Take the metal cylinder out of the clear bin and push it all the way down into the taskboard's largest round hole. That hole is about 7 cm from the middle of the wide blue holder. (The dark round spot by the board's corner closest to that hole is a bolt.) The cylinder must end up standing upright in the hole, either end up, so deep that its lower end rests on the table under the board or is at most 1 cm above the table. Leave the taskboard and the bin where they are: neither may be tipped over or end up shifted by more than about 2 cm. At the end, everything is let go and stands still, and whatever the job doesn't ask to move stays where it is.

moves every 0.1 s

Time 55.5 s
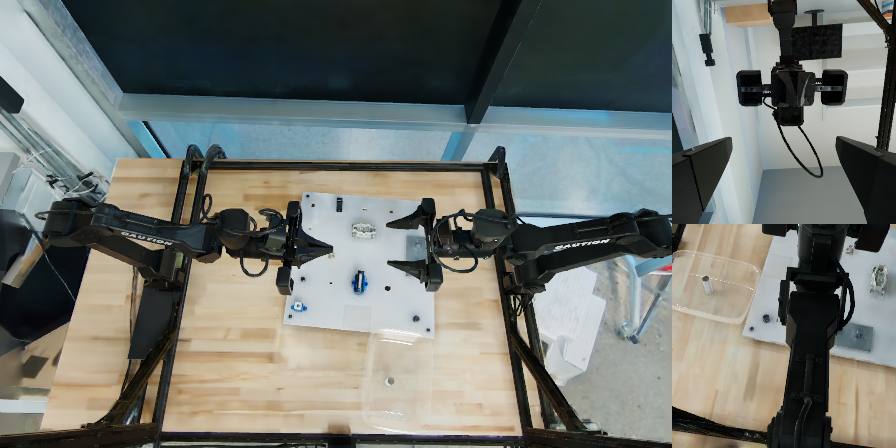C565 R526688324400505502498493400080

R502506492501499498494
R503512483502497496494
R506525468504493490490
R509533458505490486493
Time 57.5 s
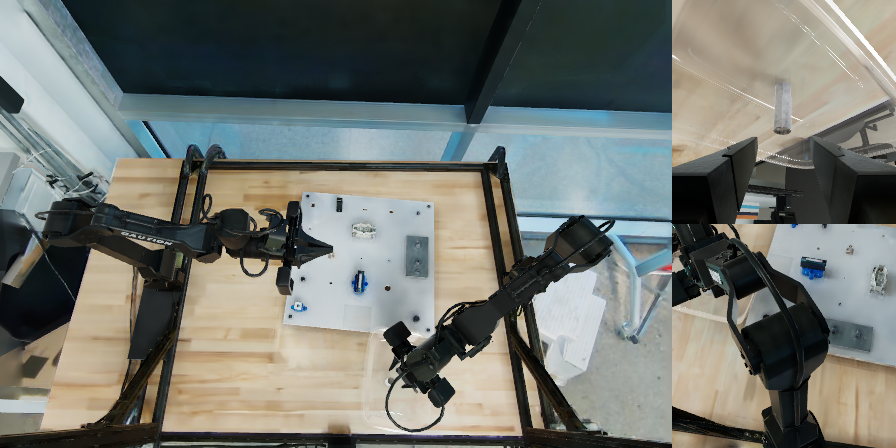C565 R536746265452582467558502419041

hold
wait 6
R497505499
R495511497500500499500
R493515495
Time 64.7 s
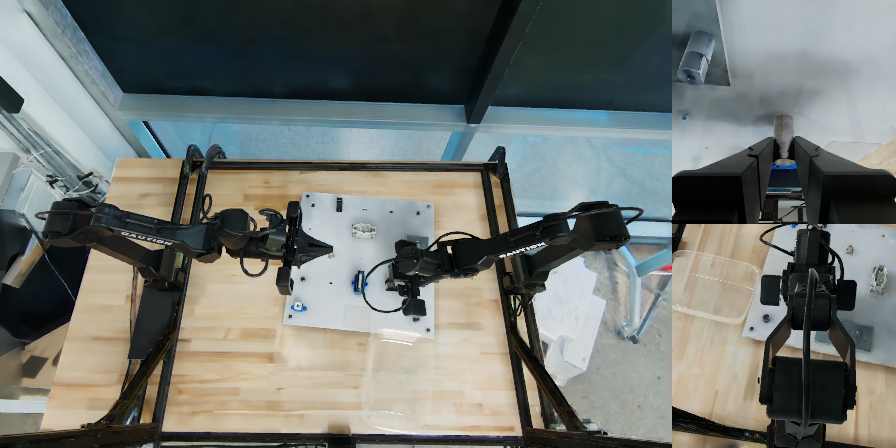C565 R534752320442581497505500400016

R500506500
R500505500
R500506500
R500503499
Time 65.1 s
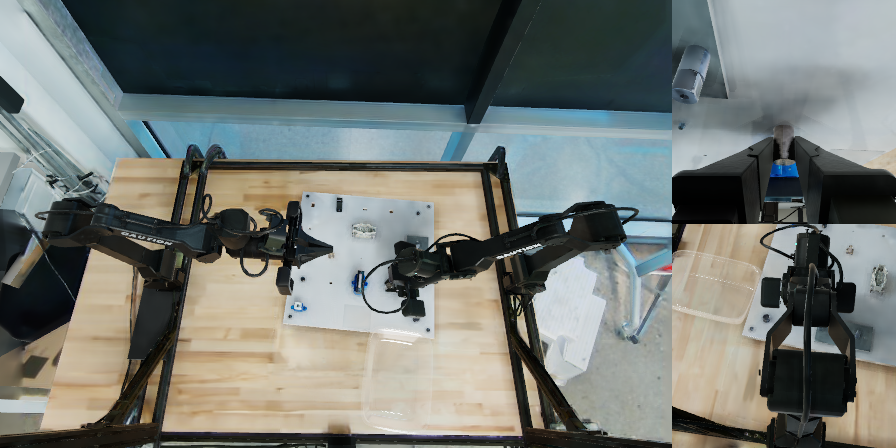C565 R534754320442581497505500400016

R500502500
R500502500
hold
hold
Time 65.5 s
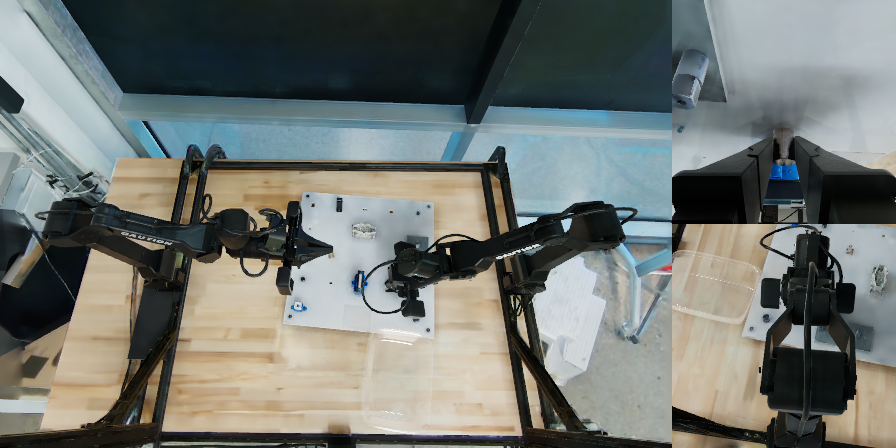C565 R534754320442581497505500400016

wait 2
R500501500500500500525
R500501500500500499525
R500500500500500500521
hold
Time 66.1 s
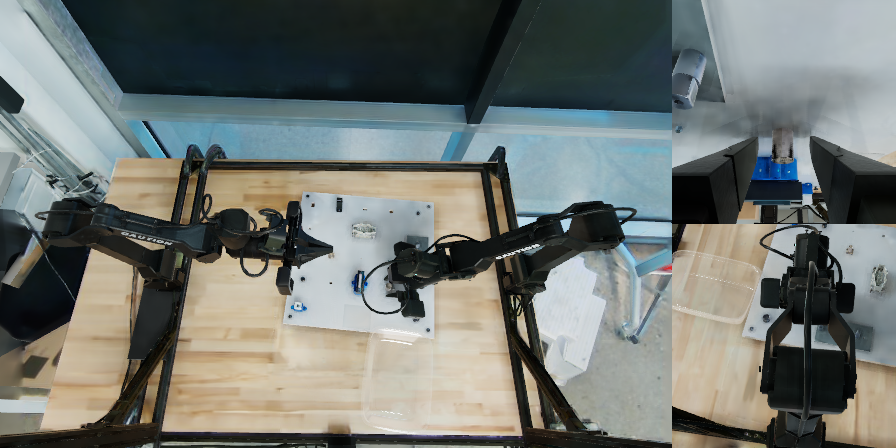C565 R534754320442581497505500400040

hold
hold
hold
R503493500
R507488500
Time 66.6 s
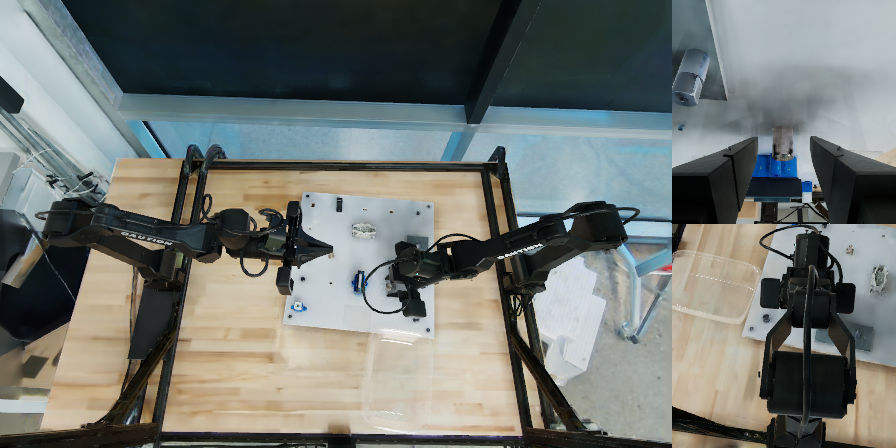C565 R535753320442581497505500400040

R514478501
R517468501
R516462502
R513459501
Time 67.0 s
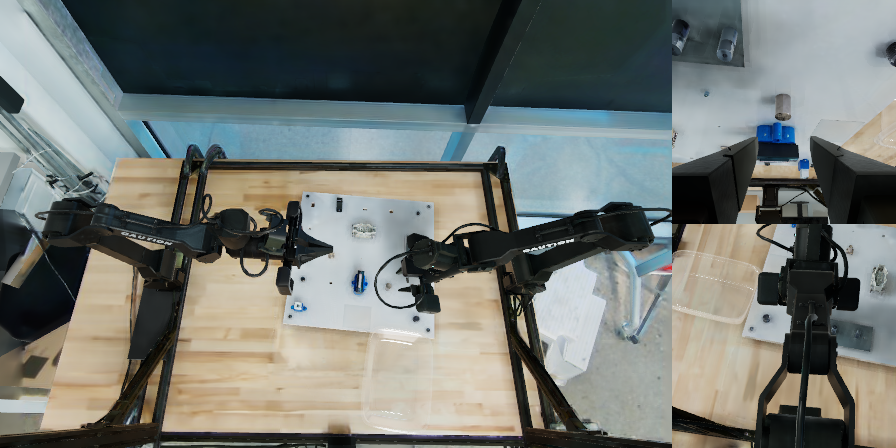C565 R540740320442581497505500400040

R509469501
R506478500
R503491500
R501497499
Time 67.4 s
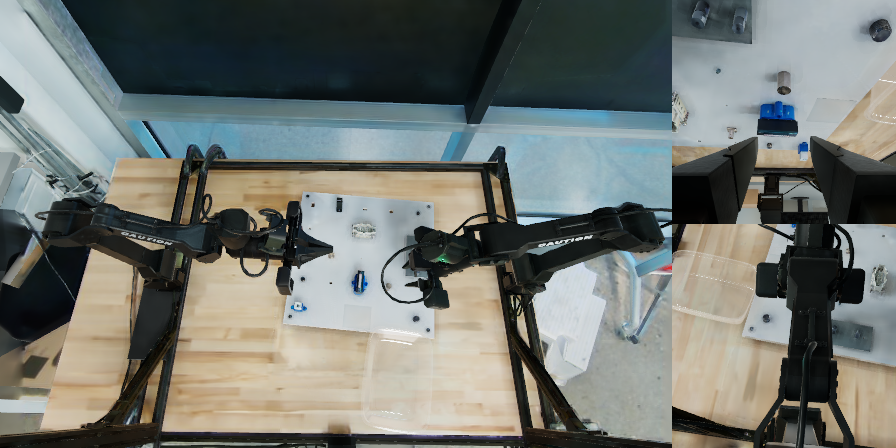C565 R542732320442581497505500400040

hold
hold
hold
hold
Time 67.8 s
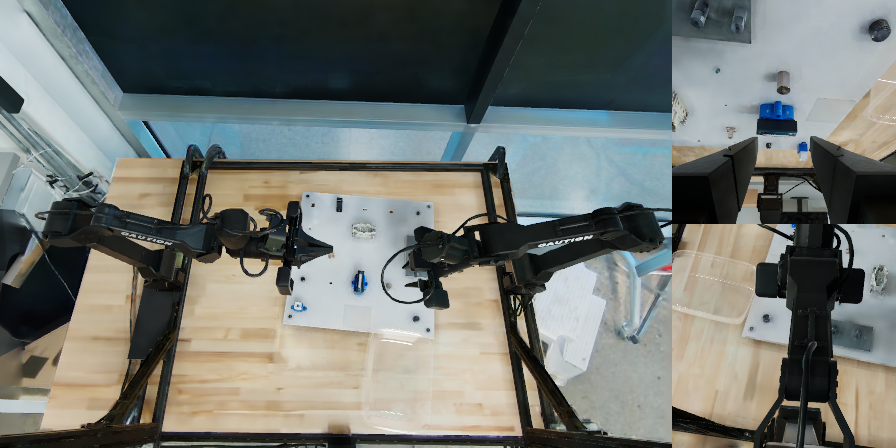C565 R542732320442581497505500400040

hold
hold
hold
hold
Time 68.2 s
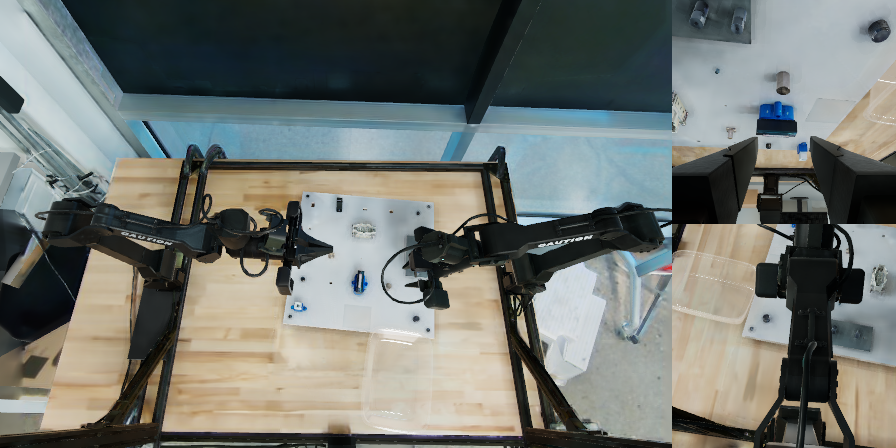C565 R542732320442581497505500400040

hold
hold
hold
hold
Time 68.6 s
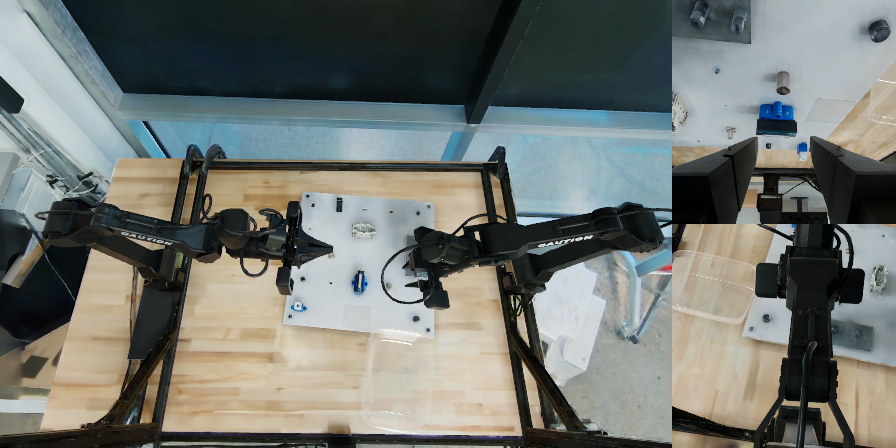C565 R542732320442581497505500400040

done
